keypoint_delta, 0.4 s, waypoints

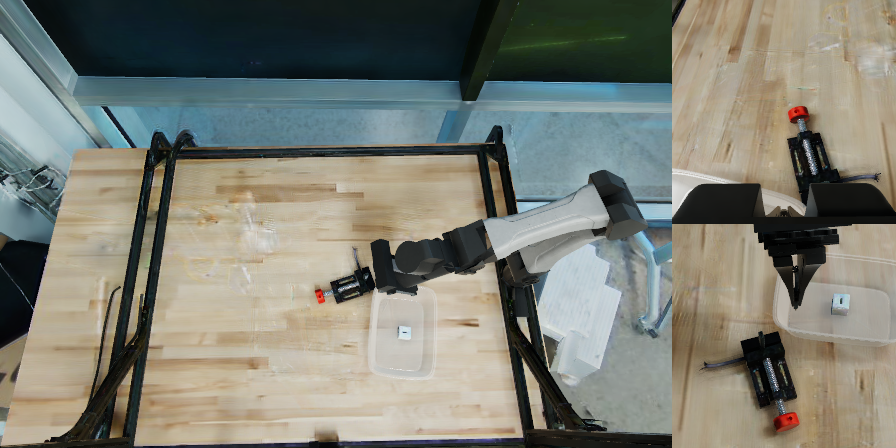R 106 950 262, -69 72 -8, -11 1 99, 5. Camera 1074, 0 92 40, 100 0 0

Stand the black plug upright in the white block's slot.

R548533414493499548504499538
